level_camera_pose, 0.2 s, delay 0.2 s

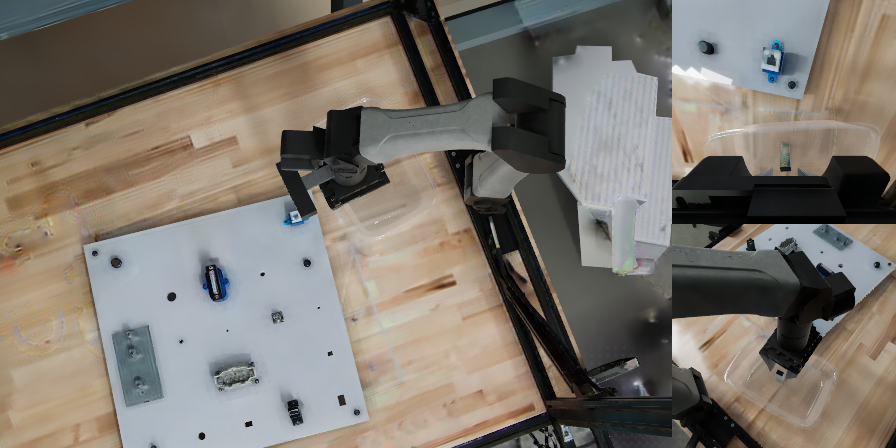R 63 1379 357, 3 100 0, -44 1 90, 37. Camera 1442, 0 98 19, 100 0 0
R516845339503600500456501590037

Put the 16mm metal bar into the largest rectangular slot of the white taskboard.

R515849339501600500459500591037
